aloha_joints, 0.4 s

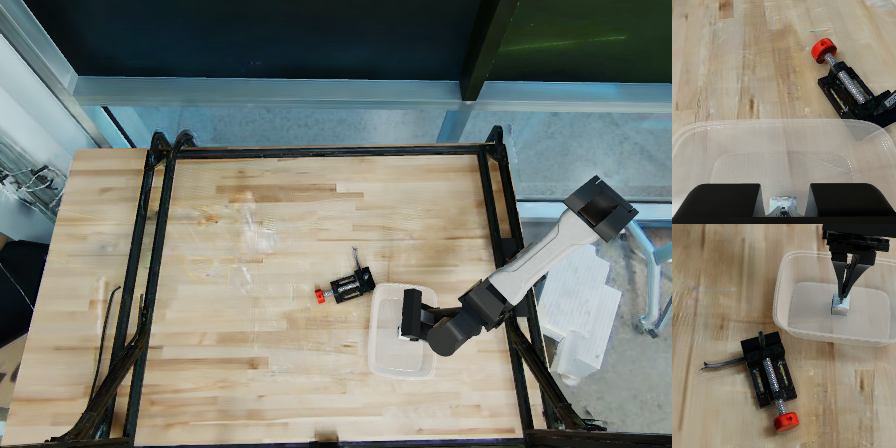R joints 37 81 39 -14 29 36, 277 134 51, 69 -10 -72, -13 -99 1, 5. Camera 446 319 1074, -1 -40 -92, -100 1 0
[0.650, 1.411, 0.681, -0.246, 0.513, 0.621, 0.07]

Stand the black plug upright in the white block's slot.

[0.648, 1.423, 0.671, -0.225, 0.509, 0.625, 0.00]
